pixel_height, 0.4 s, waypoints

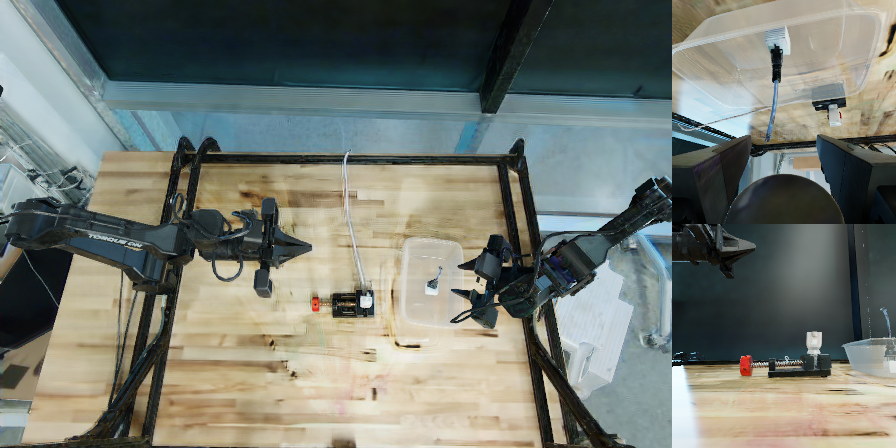R 264 889 274, -68 69 25, -35 0 -94, 53. Camera 1040, 0 91 41, 100 0 0

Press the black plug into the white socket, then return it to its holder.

R455286095500502495499
